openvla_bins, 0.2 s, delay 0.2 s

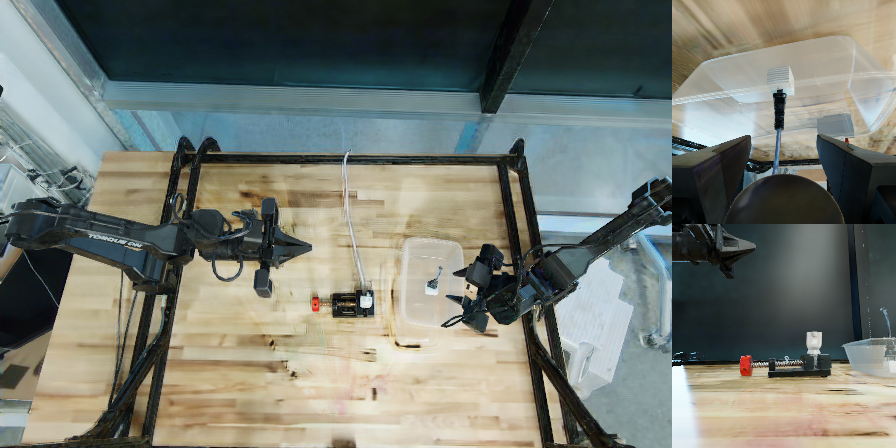R 270 141 972, -64 6 76, -37 85 -38, 53. Camera 1040, 0 -41 -91

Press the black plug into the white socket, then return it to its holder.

118 128 141 126 128 129 169
